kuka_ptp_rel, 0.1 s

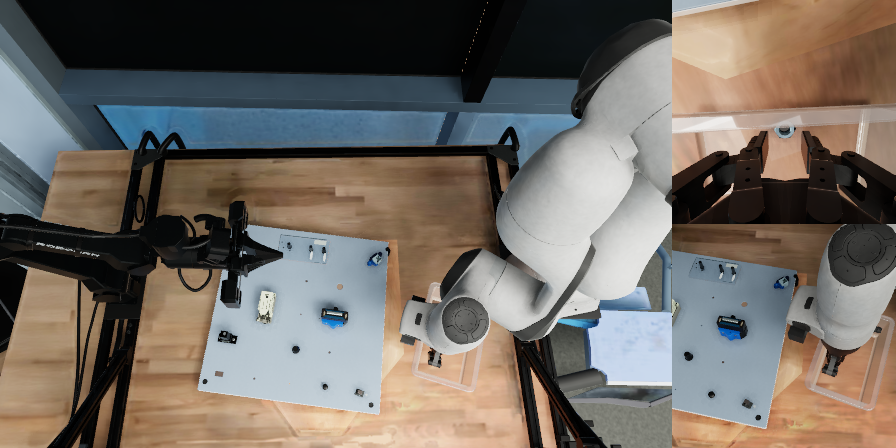R joints -20 5 41 -173 -35 168 28, 221 122 37, -8 -10 -99, -30 -95 12, 31. Camera 450 305 1070, -1 -40 -92, -100 0 1

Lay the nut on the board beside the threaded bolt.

PTP_REL {A1 1.43, A2 1.02, A3 -2.21, A4 0.67, A5 -3.32, A6 0.02, A7 2.48}
